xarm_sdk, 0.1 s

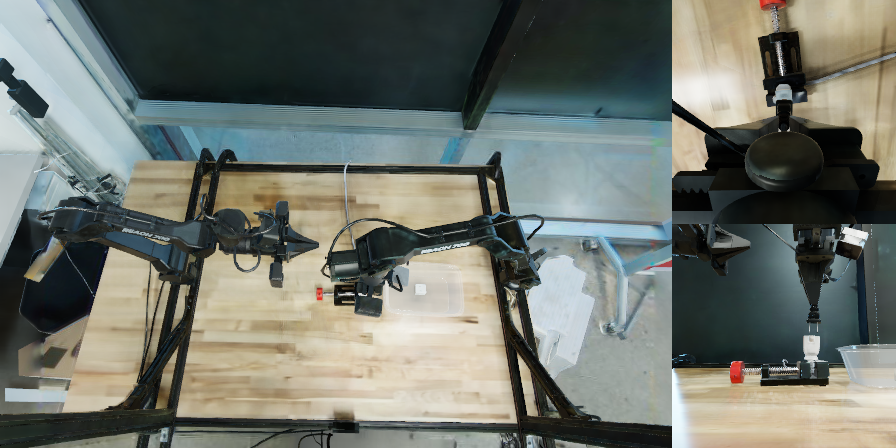R 413 53 140, 4 -1 -100, -13 -99 1, 10. Camera 488 315 1041, 1 -42 -91, -100 -2 0
arm.set_servo_cartesian([412.7, 52.8, 139.8, 179.6, -2.5, -7.5])
arm.set_gripper_position(108)

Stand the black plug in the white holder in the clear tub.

arm.set_servo_cartesian([396.8, 49.9, 145.4, 180.1, -2.3, -17.9])
arm.set_gripper_position(0)
